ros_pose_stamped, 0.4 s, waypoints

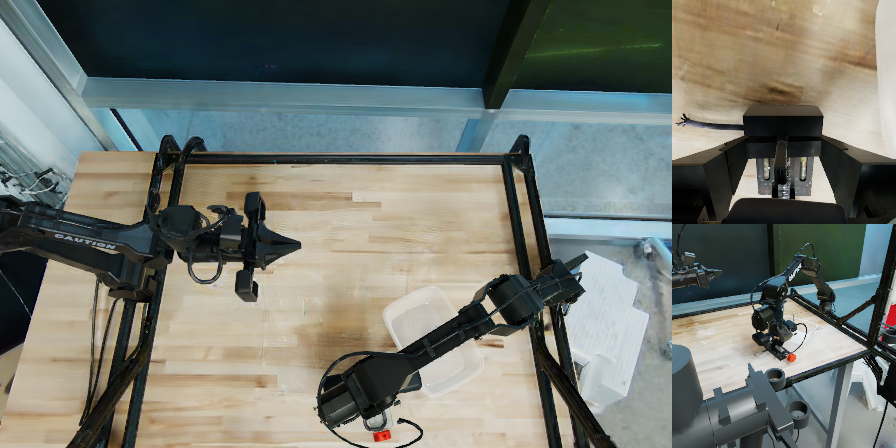R 403 193 29, -1 -11 -99, -98 -20 4, 59. Camera 472 304 1032, 0 -43 -90, -100 0 0
pose: {position: {x: 0.4033, y: 0.1930, z: 0.0294}, orientation: {x: 0.775, y: -0.629, z: 0.029, w: 0.047}}
gripper: {position: 0.0589}

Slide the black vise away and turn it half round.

pose: {position: {x: 0.4162, y: 0.1936, z: 0.0227}, orientation: {x: 0.907, y: -0.417, z: 0.039, w: 0.039}}
gripper: {position: 0.0543}
